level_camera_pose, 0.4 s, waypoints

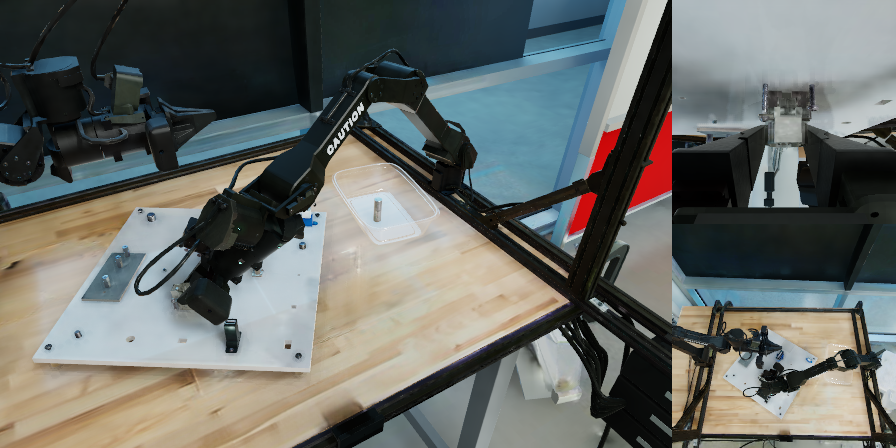R -227 528 547, -77 64 -1, 0 -2 -100, 29. Camera 588, 0 59 81, 100 0 0
R443632387423564499500498400029

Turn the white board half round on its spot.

R452629387429561464544498410000
